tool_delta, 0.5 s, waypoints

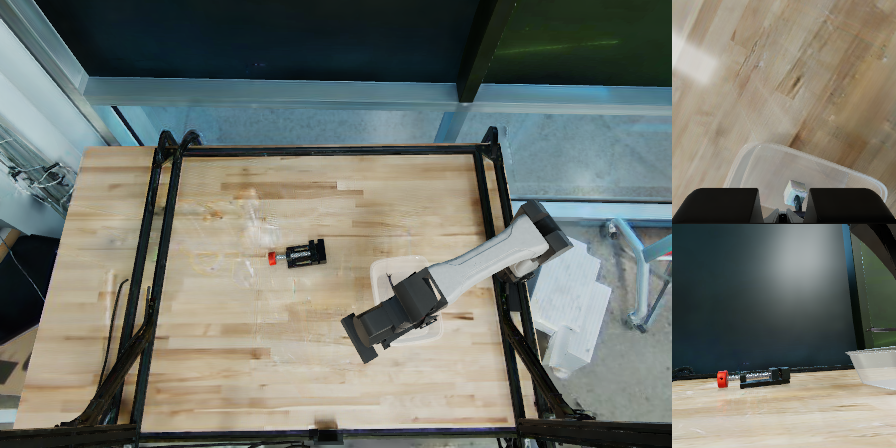R 140 943 192, -16 99 1, -49 -9 86, 5. Camera 1072, 0 92 40, 100 0 0

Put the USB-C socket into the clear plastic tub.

R501496545500503500495
